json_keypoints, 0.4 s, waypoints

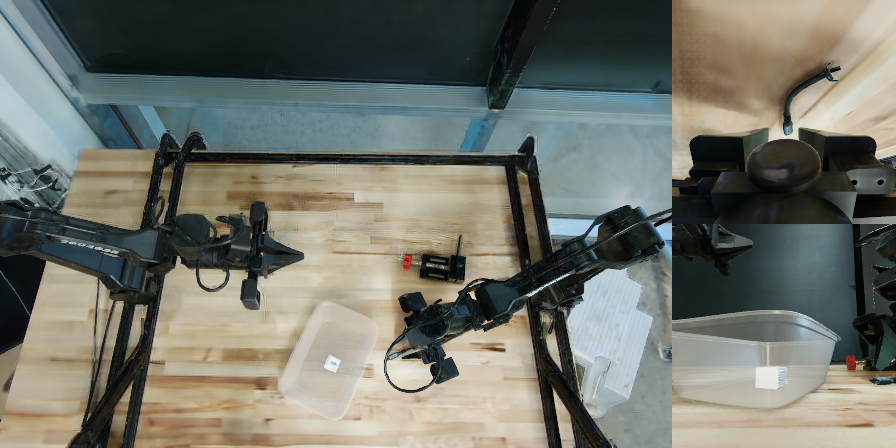R 325 119 25, 61 24 -76, -38 93 -1, 30. Camera 465 296 1044, 1 -42 -91, -100 -2 0
{"arm": {"points": [252.2, 90.2, 116.1, 334.2, 96.5, 25.3, 315.4, 142.5, 25.1]}}

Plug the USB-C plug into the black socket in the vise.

{"arm": {"points": [236.9, 86.6, 103.9, 331.9, 97.6, 27.2, 312.8, 144.3, 26.8]}}
